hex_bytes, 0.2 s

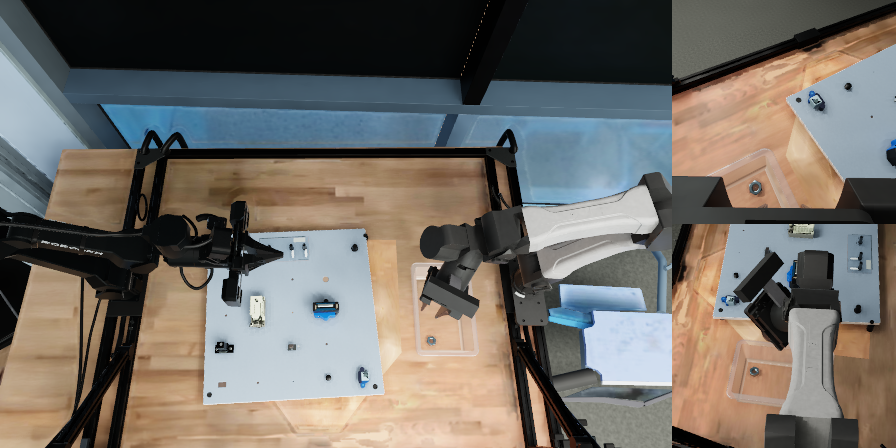R 204 935 215, -35 71 -61, -88 -4 46, 28. Camera 1079, 1 92 39, 100 -1 0

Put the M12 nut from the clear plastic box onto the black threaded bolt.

79C78788A8127F78199E8
